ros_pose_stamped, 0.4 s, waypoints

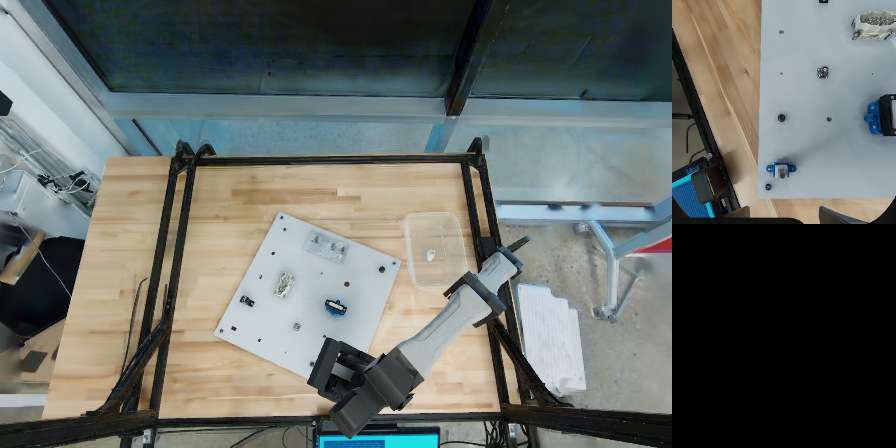R 411 281 143, 45 -21 -87, -40 -91 1, 60. Camera 450 305 1063, -1 -39 -92, -100 1 1
pose: {position: {x: 0.4106, y: 0.2812, z: 0.1425}, orientation: {x: 0.946, y: -0.198, z: 0.248, w: 0.058}}
gripper: {position: 0.0597}

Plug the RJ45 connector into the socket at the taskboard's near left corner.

pose: {position: {x: 0.4102, y: 0.2818, z: 0.1417}, orientation: {x: 0.947, y: -0.198, z: 0.245, w: 0.058}}
gripper: {position: 0.0594}
